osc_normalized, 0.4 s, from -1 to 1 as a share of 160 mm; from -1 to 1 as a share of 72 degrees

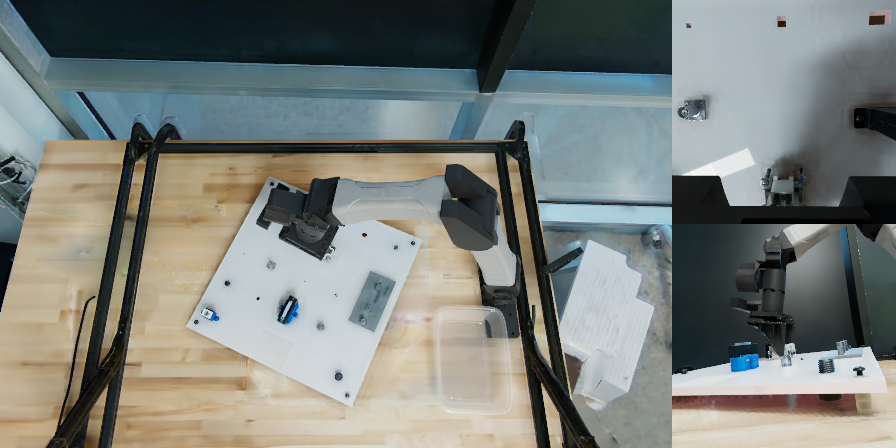R 385 -83 62, 18 -11 -98, -45 -89 2, 27. Camera 367 293 1086, -1 -39 -92, -100 1 1

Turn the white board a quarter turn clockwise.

[-0.001, 0.050, -0.001, -0.004, -0.002, -0.166, 1.00]
